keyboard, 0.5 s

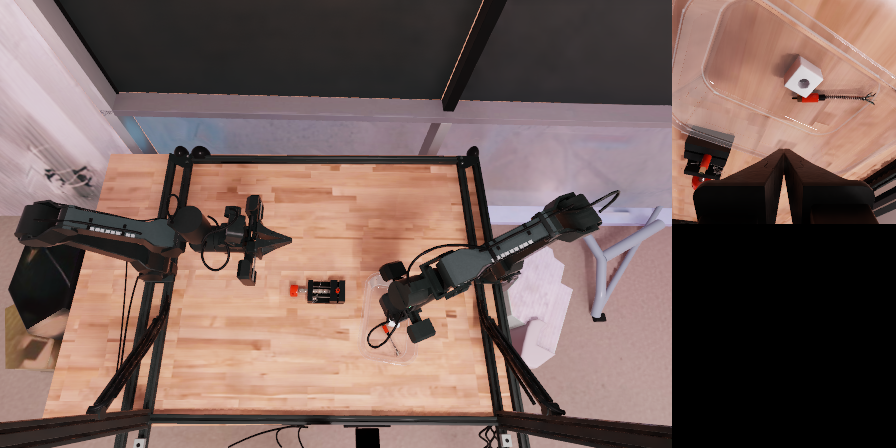R 177 956 186, -37 92 -15, 37 0 -93, 0. Camera 1055, 4 92 40, 100 -4 0

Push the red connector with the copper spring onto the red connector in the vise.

> a1 f5 s17 e20 l2 z20
